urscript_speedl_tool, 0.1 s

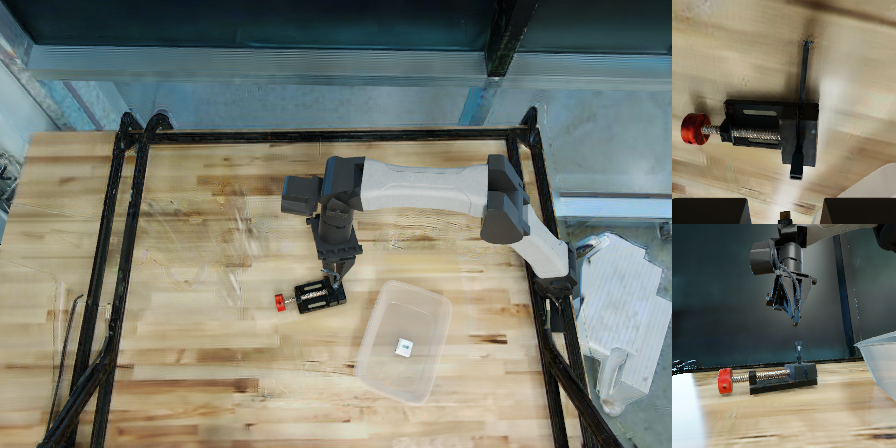R -2 945 294, -9 97 -24, 97 14 19, 8. Camera 1067, 0 92 40, 100 0 0

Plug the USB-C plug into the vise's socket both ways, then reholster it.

speedl(in_tool([0.001, 0.001, 0.003, -0.02, 0.06, -0.89]), a=5)
rq_move(255)
